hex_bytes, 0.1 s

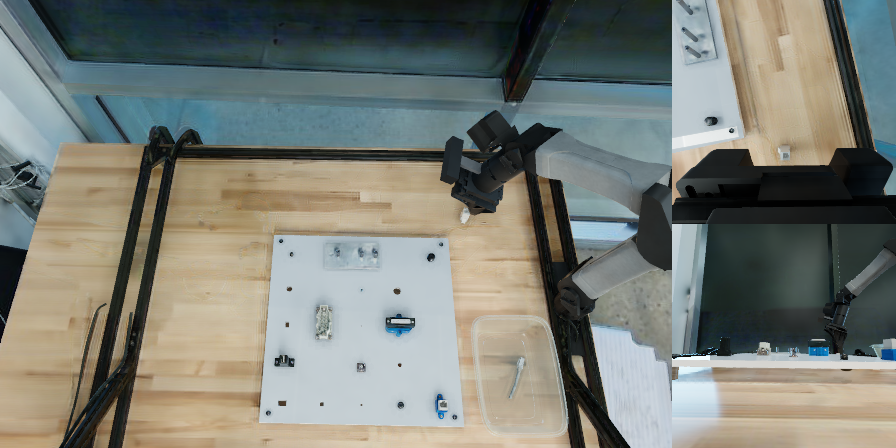R 311 942 489, -33 94 7, 22 1 97, 37. Camera 1009, 1 91 42, 100 -1 0

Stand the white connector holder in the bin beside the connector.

7F5800852800800800865
